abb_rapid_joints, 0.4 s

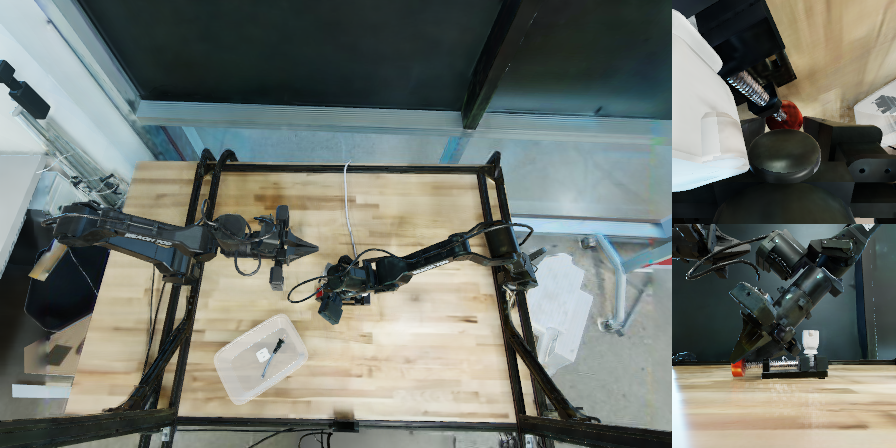R joints 7 122 75 0 5 29, 528 51 28, 68 0 -74, 30 91 28, 38. Camera 482 298 1030, 1 -42 -91, -100 -2 0
MoveAbsJ [7.0,122.2,74.7,-0.3,4.8,29.2], vmax, fine, tool0;
g_MoveTo 37.9;

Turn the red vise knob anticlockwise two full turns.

MoveAbsJ [7.7,122.4,75.3,-1.0,6.2,-4.7], vmax, fine, tool0;
g_MoveTo 43.9;
